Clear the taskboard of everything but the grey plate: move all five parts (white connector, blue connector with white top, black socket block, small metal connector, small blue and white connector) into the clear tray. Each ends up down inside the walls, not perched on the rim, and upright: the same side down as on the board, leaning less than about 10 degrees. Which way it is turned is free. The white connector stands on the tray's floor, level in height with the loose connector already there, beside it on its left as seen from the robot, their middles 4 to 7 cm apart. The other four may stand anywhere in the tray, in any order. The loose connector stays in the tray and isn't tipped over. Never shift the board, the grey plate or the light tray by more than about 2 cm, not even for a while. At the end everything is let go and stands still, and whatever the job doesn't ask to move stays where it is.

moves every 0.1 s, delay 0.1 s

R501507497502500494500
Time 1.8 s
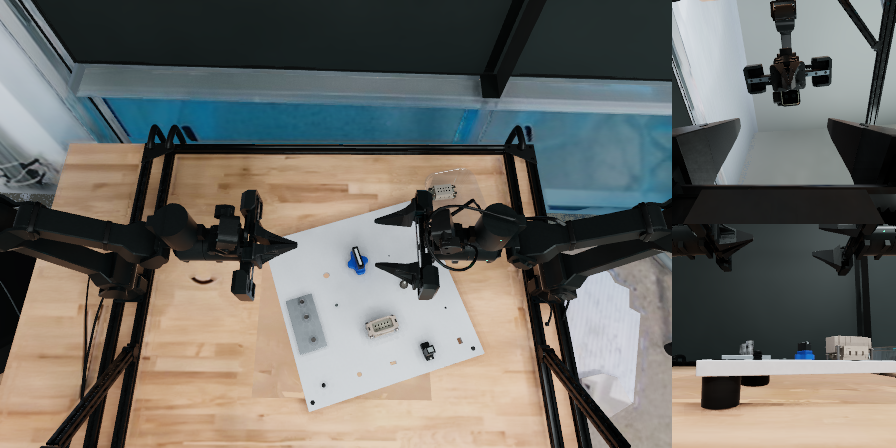C565 R521688326400501504496494400080

R501513495503500487500
R501519492504499482494
R502519492504500482494
R503520492505499481493
R503520492504499481500
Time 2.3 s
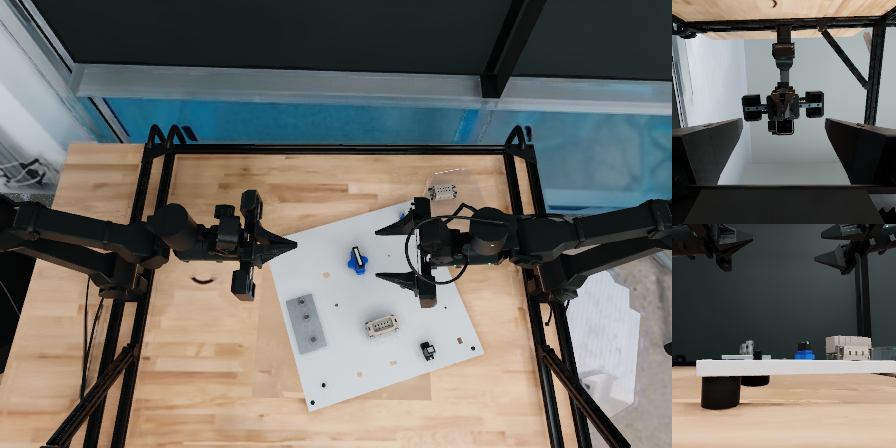C565 R522695323403525504496500400075

R503522492504499480494
R502522490504498480495
R502520491504497481494
R503521491504497481500
R503521492504498480495
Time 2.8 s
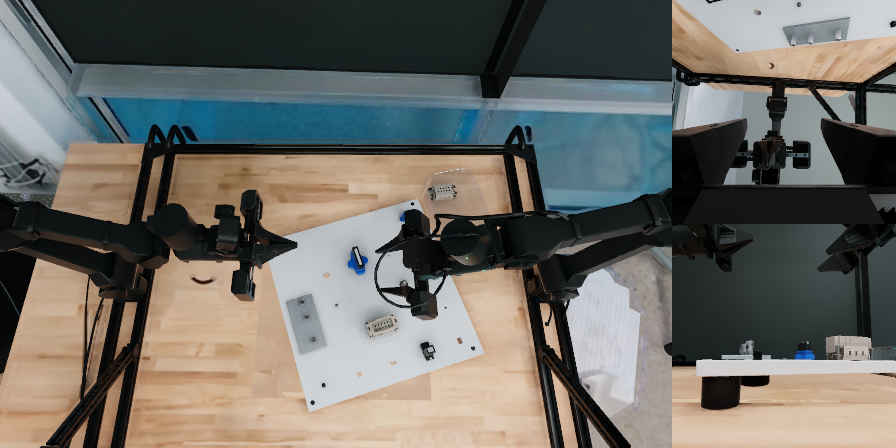C565 R524705318416555503502508400067

R503522491504497480500
R503521491504496481494
R503522492503497481500
R504522491503496480494
R504522491502496480500
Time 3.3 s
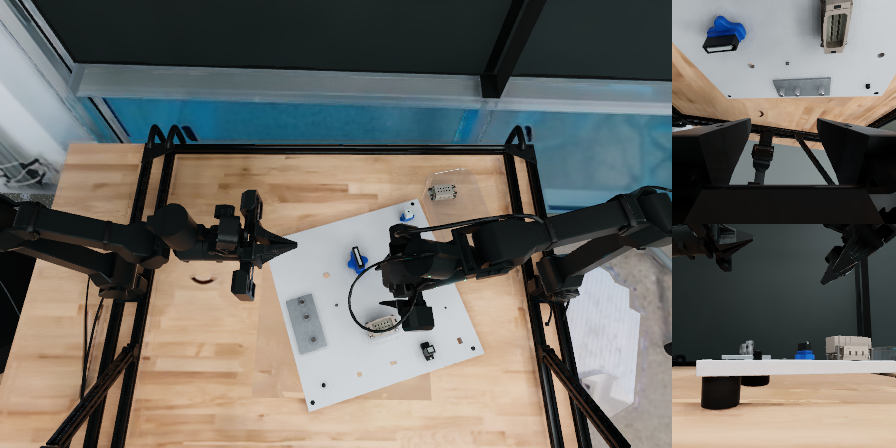C565 R525715314439579504511513401059

R504522490502496481495
R503522490502496481500
R503523489502495480495
R504523490501495480500
R505523489500495482500
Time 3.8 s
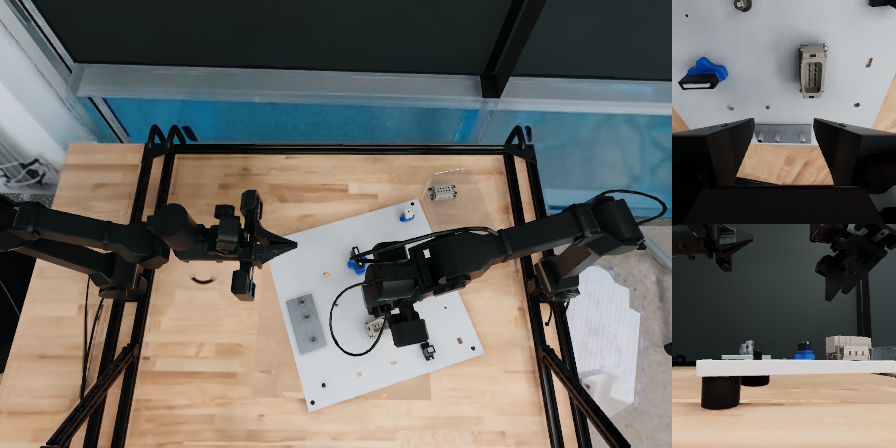C565 R528728309472596504523510403052

R504521492500497485500
R503518493501497487500
R502513495500498491500
R501511496500498493500
R502511496500499494500
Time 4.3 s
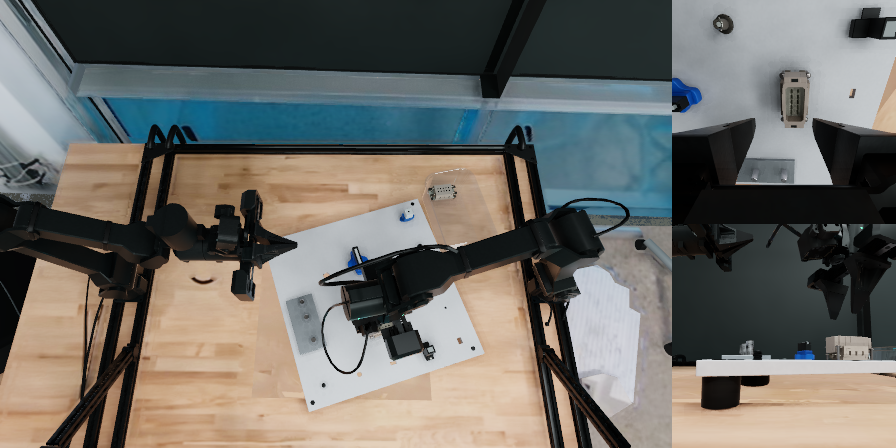C565 R529735305491600503530505405052

R501508497500499495500
R502507497500499496500
R502507499500500496500
R501507498500500496500
R502507498500499496500
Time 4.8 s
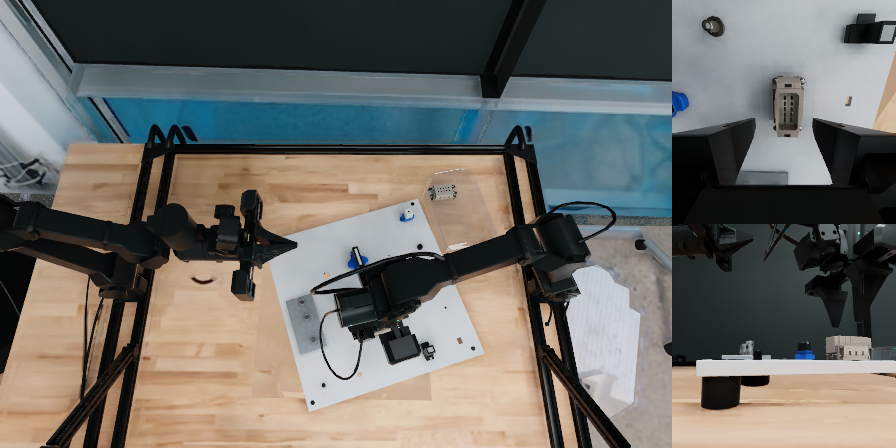C565 R530738304497600503532504405052

R501505499500499497500
R501503499
R500500500
hold
hold
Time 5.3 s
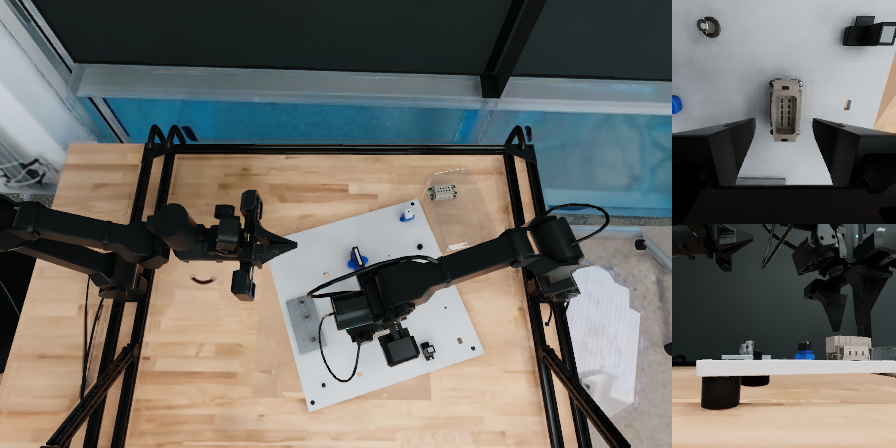C565 R530740304500600503533503405052

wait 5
R500505500
R500509499
R500513499500500500494
R501513500500500500494
R500510500500500500487
R501509500500500500489
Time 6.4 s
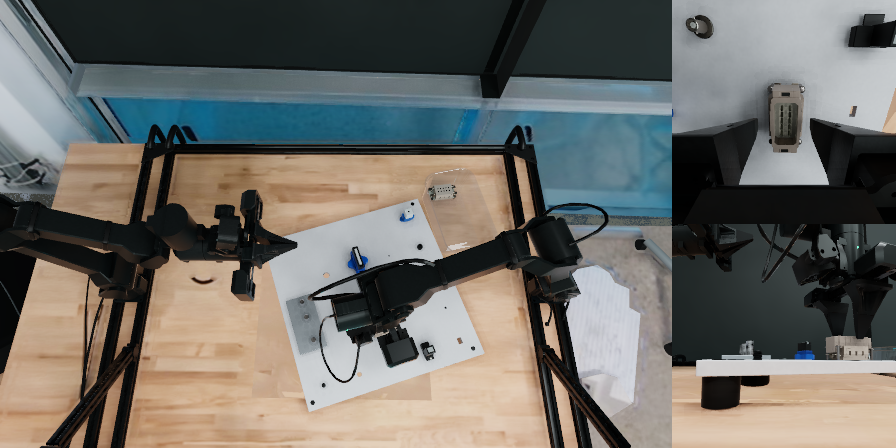C565 R530745304500600503533502405043

R501504499500500500470
R500502500500500500475
R500493500500500500485
R501485499500500500487
R504476505500500500487
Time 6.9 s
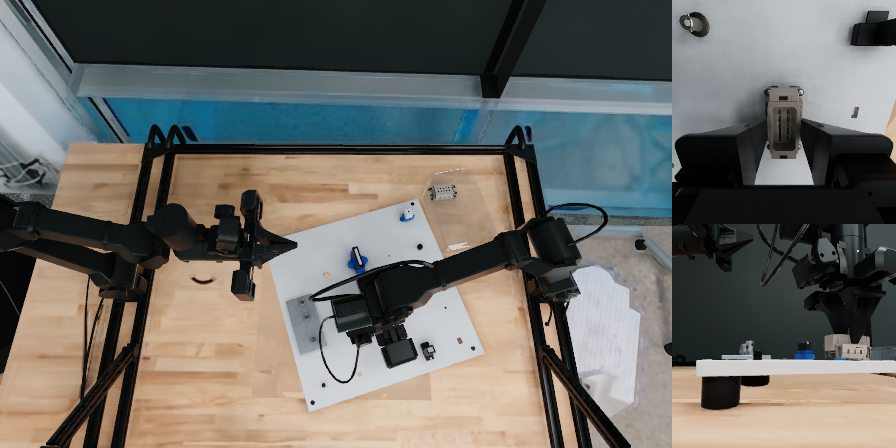C565 R530744303500600502532502405027

R506471510500500500487
R513471522
R517472530
R512483520
R504494507
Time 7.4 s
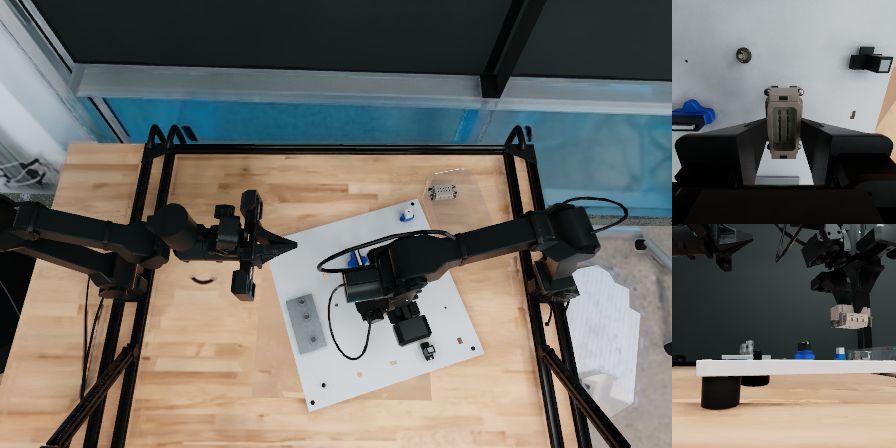C565 R535731312500600502532502405027

hold
hold
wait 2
R508500512
R515500524
R518501530500501500490
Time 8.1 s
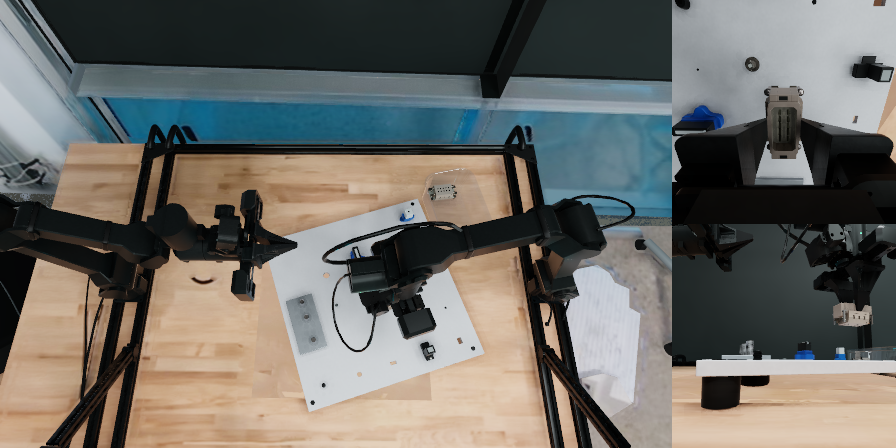C565 R537730316500600502532502405027

R518500531
R518500531500502500490
R518500531
R518500530500501500490
R518500530
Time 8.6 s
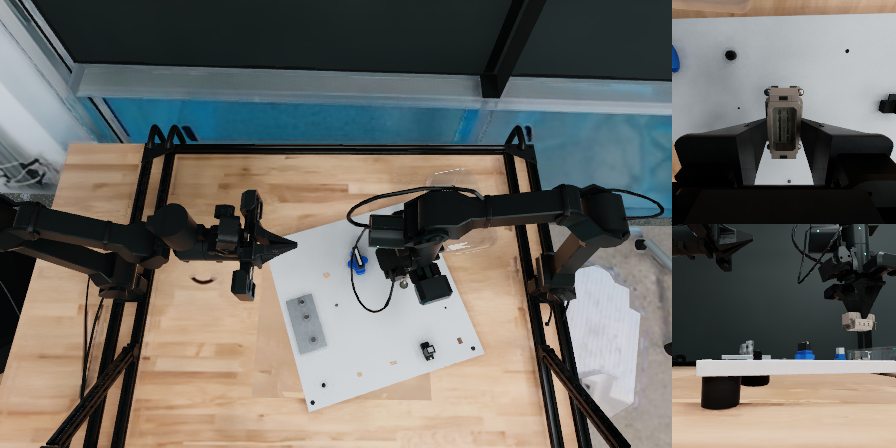C565 R547730331501600502529502404027

R518499530500501500490
R518500531
R518500530500502500490
R517500530
R518500530501501499490
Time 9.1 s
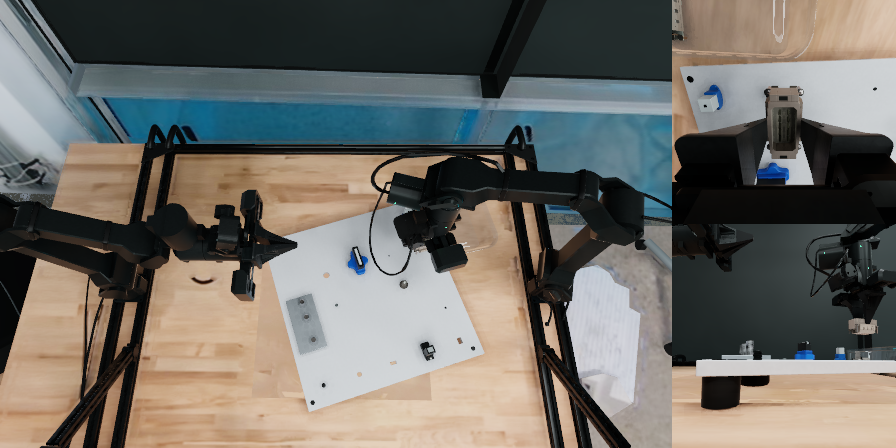C565 R556730346501600502527502404027

R518500531
R517499531500501500490
R518500531
R518500530
R518501530501501500490
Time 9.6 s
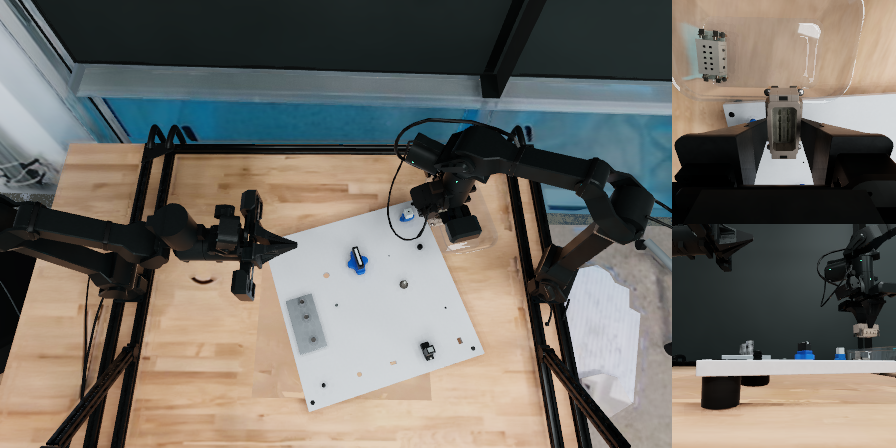C565 R565730362502600502525501403027

R517506529
R516512528
R512522520
R507528512
R503520505
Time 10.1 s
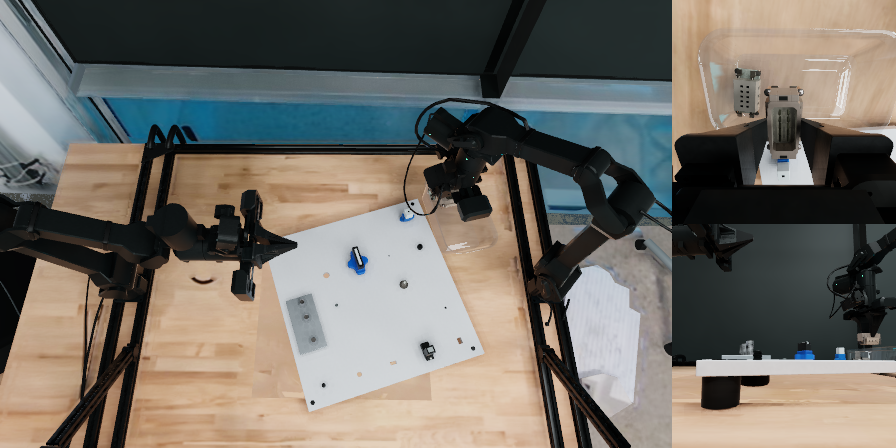C565 R572736374501600502524502403027

R501518502
R500519500
R500520499
R500513501
R500511500
